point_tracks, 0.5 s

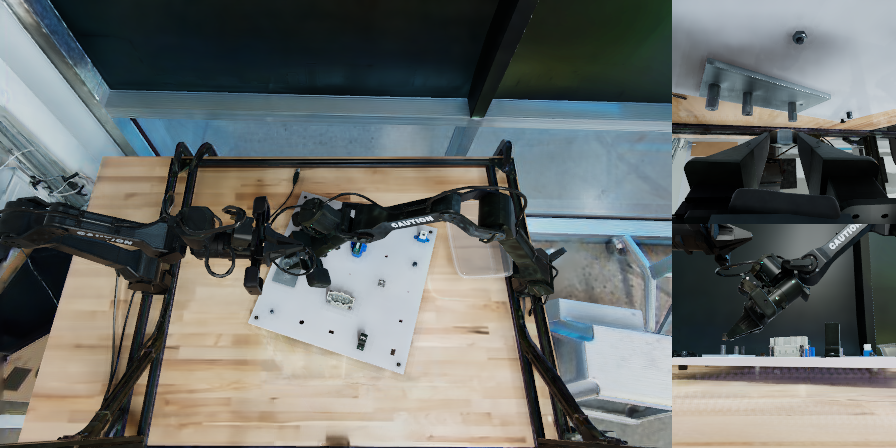R -110 93 990, -74 46 49, 25 86 -44, 27. Camera 1009, -1 -43 -90
0: (326.3, 240.3, 0.931)
1: (288.4, 253.7, 1.000)
2: (292.4, 271.2, 0.980)

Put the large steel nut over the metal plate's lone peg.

0: (323.3, 244.9, 0.929)
1: (286.5, 263.1, 0.992)
2: (288.2, 270.6, 0.983)
